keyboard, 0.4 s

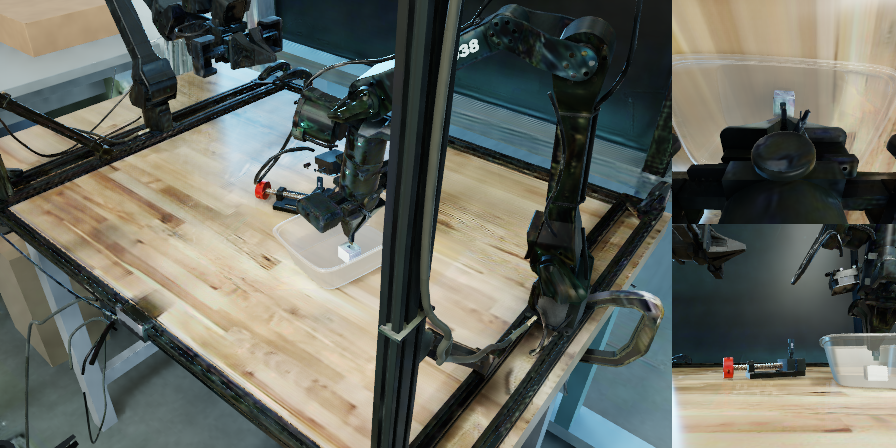R 23 542 746, -12 99 12, -75 -1 -66, 6. Camera 601, 0 58 81, 100 0 0

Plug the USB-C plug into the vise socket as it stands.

> d2 f8 x6
